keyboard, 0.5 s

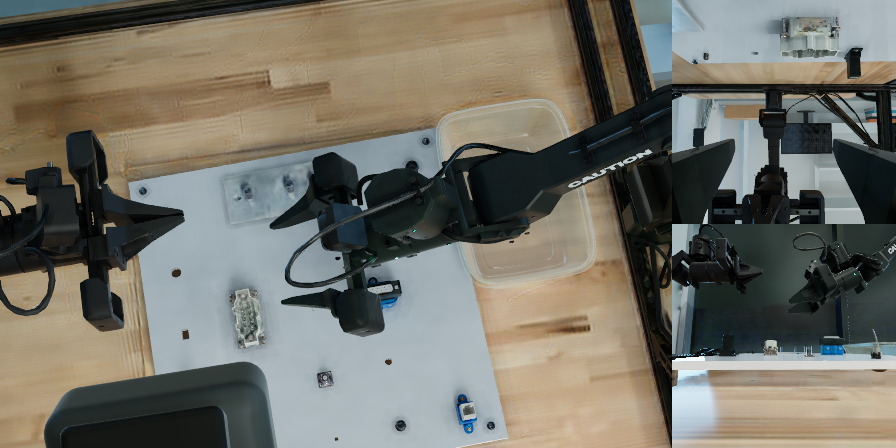R -51 1110 293, -89 43 -15, 16 -1 -99, 80. Camera 1271, 0 96 29, 100 0 0

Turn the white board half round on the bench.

> a19 f42 s15 i2 l8
